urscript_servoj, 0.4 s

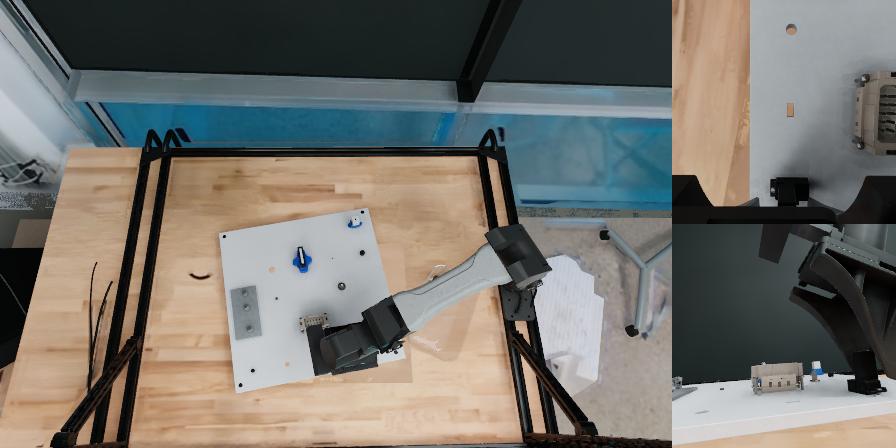R joints 24 118 91 -45 4 12, 386 172 56, 31 6 -95, 21 -98 0, 43. Camera 462 314 1072, -2 -40 -92, -100 1 2
servoj([0.4258, 2.0603, 1.5822, -0.7804, 0.0695, 0.2052])
rq_move(108)

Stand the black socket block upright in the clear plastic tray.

servoj([0.4199, 2.0640, 1.6081, -0.7784, 0.0634, 0.2008])
rq_move(106)
